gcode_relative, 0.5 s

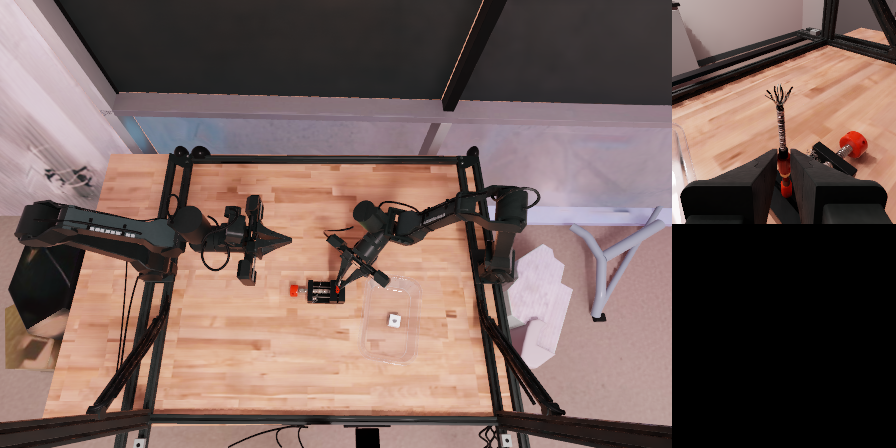R 418 50 94, 62 71 -33, 75 -66 -4, 10. Camera 473 301 1055, -4 -40 -92, -100 1 4

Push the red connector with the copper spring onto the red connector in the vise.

G91 G1 X0.4 Y-0.6 Z-7.8 A0.0 B0.0 C0.0 S0.0
